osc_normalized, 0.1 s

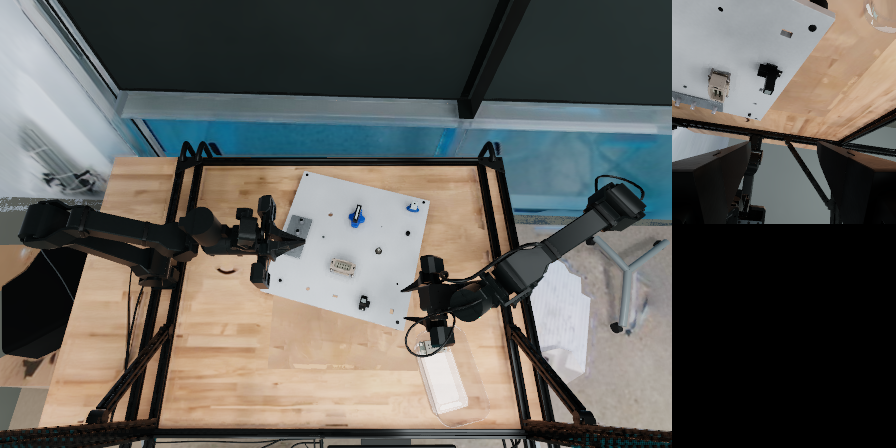R 308 108 167, 75 -3 -66, -7 99 -13, 54. Camera 463 309 1023, 1 -42 -91, -100 -1 0

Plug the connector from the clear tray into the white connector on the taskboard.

[-0.030, 0.044, -0.039, -0.034, 0.087, 0.012, -0.15]
